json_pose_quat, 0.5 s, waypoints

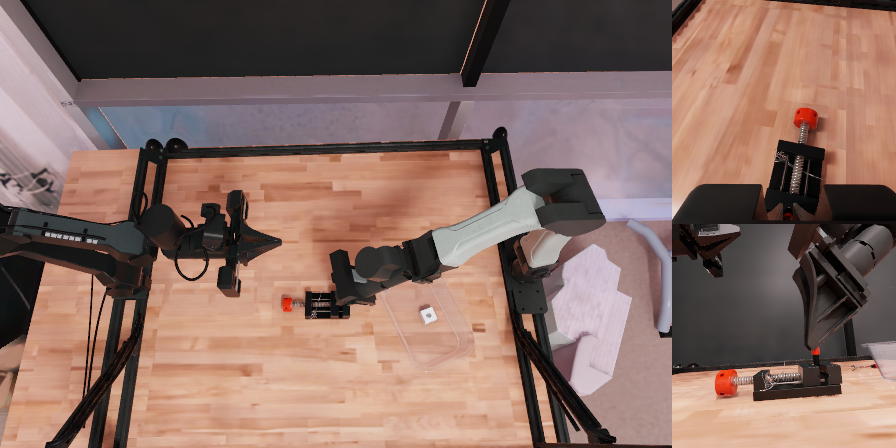R 426 71 64, 76 14 -63, 17 -98 0, 8. Camera 448 340 1055, -2 -41 -91, -100 2 1
{"arm": {"position": [0.426, 0.071, 0.064], "rotation": [0.039, -0.900, -0.078, -0.427], "gripper": 0.008}}

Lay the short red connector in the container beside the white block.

{"arm": {"position": [0.402, 0.068, 0.132], "rotation": [0.033, -0.920, -0.085, -0.381], "gripper": 0.000}}
